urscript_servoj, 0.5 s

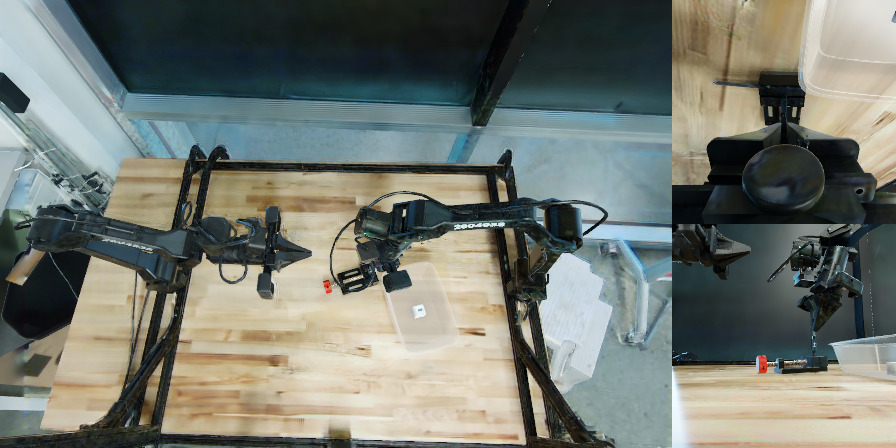R joints -8 101 76 -47 -8 -27, 387 -32 100, 31 11 -95, -33 94 0, 6. Camera 465 287 1027, 2 -42 -91, -100 -3 -1
servoj([-0.1412, 1.7687, 1.3227, -0.8251, -0.1404, -0.4629])
rq_move(235)

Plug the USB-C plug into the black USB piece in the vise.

servoj([-0.1420, 1.7712, 1.3038, -0.8018, -0.1411, -0.4629])
rq_move(255)
